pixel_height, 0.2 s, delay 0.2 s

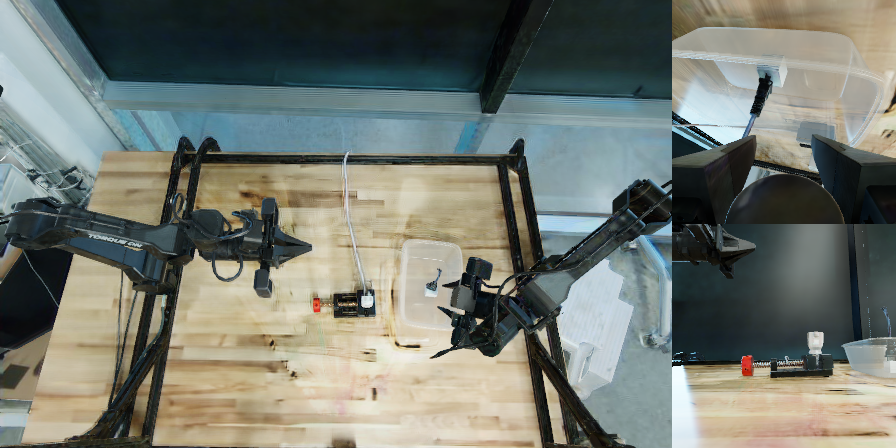R 241 942 248, -58 73 36, -26 26 -93, 45. Camera 1040, 0 91 41, 100 0 0

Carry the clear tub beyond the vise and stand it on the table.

R442312105525489486501
